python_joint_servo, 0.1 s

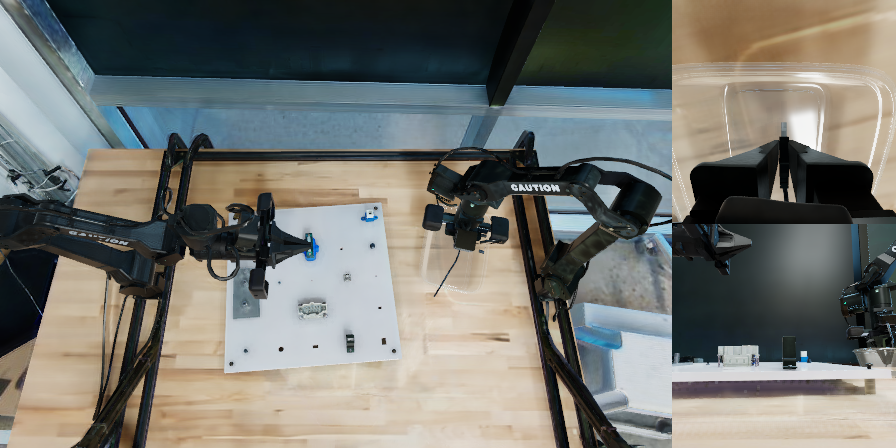R joints -36 89 46 -49 -5 -112, 192 -124 34, 0 10 -100, -97 24 2, 7. Camera 486 304 1036, 0 -42 -91, -100 1 0
arm.servo_j([-0.628, 1.560, 0.808, -0.851, -0.083, -1.954])
arm.gripper.move(0.007)

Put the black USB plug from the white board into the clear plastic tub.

arm.servo_j([-0.628, 1.575, 0.796, -0.826, -0.083, -1.954])
arm.gripper.move(0.000)
